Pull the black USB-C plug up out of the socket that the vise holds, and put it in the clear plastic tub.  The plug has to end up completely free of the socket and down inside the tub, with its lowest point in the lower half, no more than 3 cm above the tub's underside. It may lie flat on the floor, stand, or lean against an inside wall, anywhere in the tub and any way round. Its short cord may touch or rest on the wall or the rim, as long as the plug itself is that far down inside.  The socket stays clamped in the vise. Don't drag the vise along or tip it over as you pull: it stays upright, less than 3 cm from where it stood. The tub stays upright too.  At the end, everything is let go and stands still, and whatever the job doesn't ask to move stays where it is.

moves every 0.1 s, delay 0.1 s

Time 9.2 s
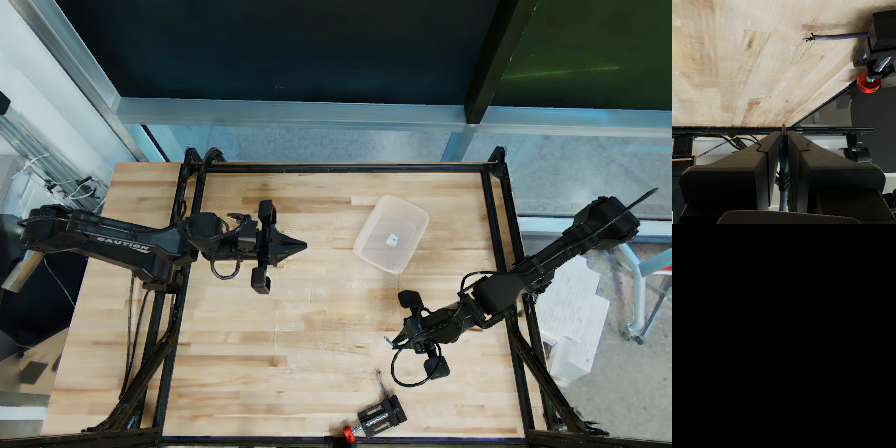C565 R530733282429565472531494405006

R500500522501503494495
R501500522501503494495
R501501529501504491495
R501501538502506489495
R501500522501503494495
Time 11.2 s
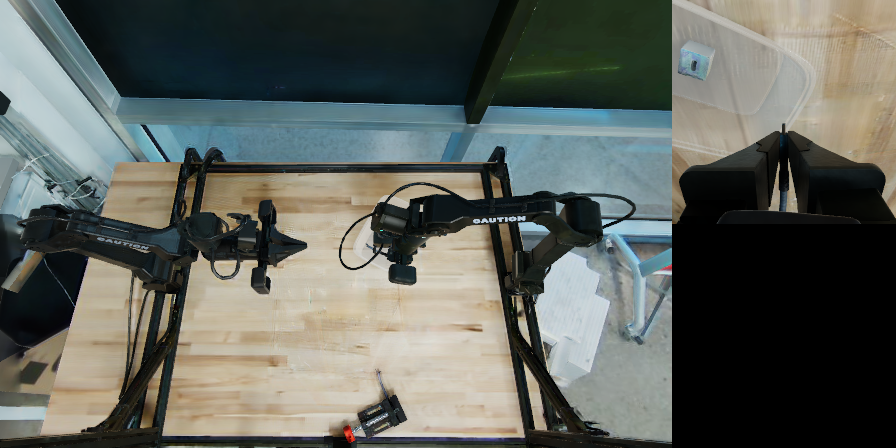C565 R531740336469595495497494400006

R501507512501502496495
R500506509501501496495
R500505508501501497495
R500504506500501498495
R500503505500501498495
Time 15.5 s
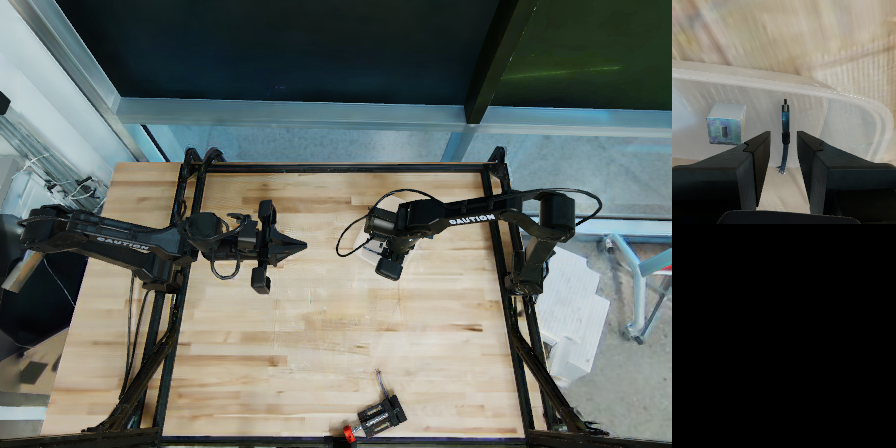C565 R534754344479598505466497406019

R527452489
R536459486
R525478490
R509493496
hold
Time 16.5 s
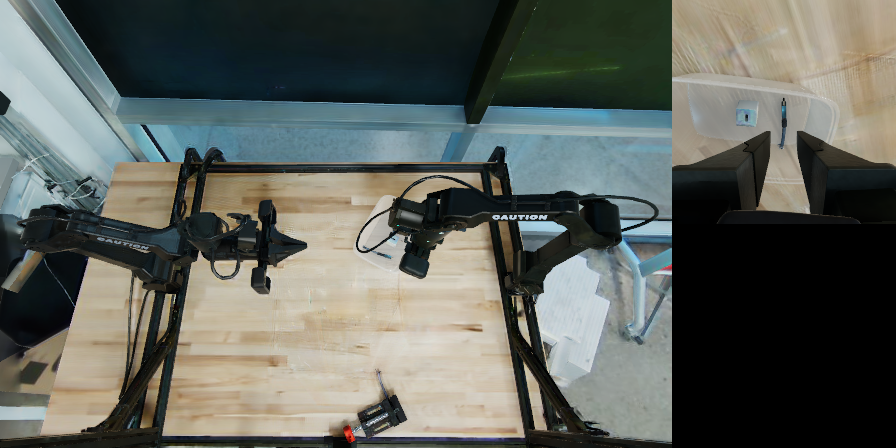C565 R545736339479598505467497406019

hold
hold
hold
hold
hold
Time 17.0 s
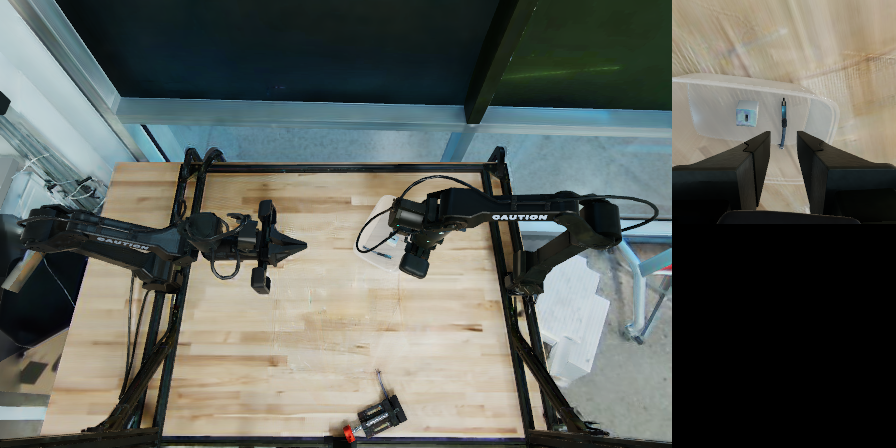C565 R545736339479598505467497406019

hold
hold
hold
hold
hold
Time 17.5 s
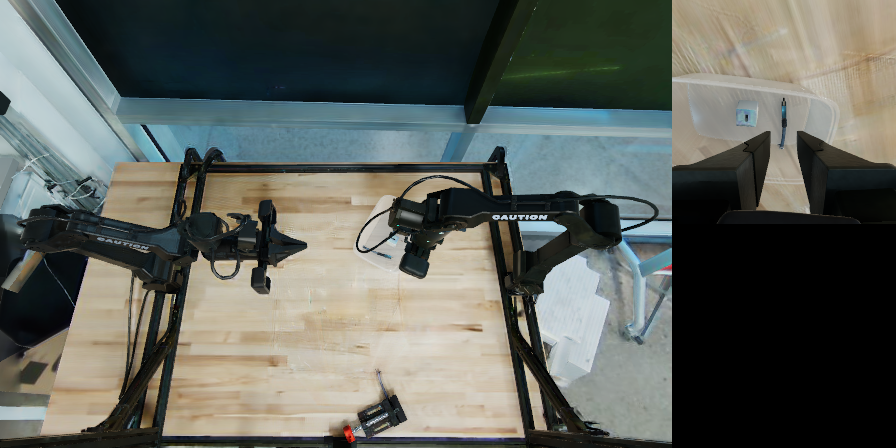C565 R545736339479598505467497406019

done
